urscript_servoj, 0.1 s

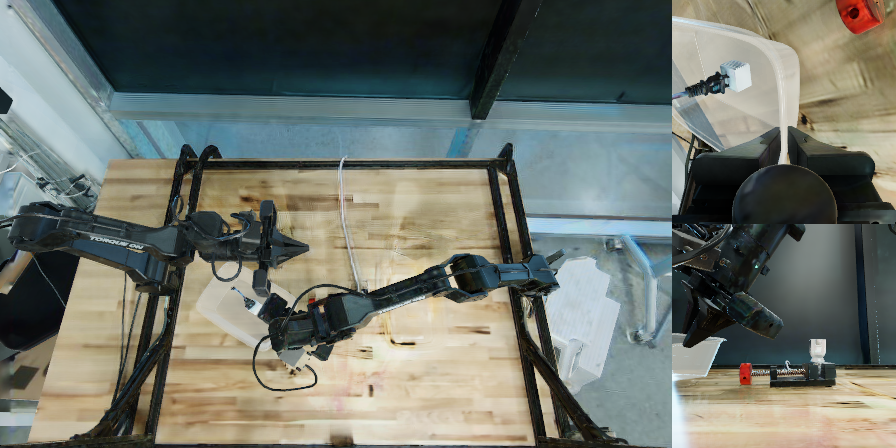R joints 16 144 127 -41 17 -52, 599 120 72, 57 -14 -81, -71 40 -57, 5. Camera 469 304 1018, 1 -43 -90, -100 -1 -1
servoj([0.2829, 2.5189, 2.2194, -0.7106, 0.2981, -0.9086])
rq_move(238)

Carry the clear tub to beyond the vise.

servoj([0.2722, 2.5331, 2.2203, -0.6918, 0.2918, -0.9167])
rq_move(255)
